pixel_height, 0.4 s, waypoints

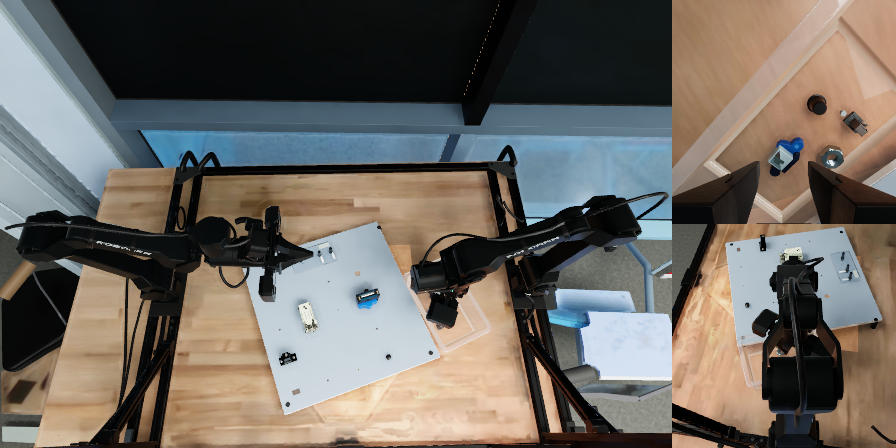R 264 993 298, 1 100 2, -39 2 -92, 35. Camera 1047, 0 90 44, 100 0 0

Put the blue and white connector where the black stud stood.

R436286051500552501501
